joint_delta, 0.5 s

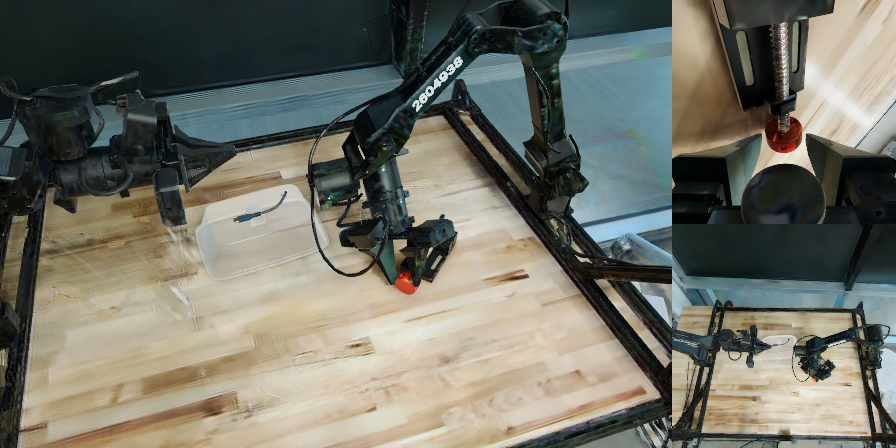R joints -3 112 64 -49 -35 -39, 308 80 30, -7 58 -82, -54 67 51, 44. Camera 567 582 700, -20 -68 -70, -96 29 -1

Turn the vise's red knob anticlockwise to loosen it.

R756283261813961683501
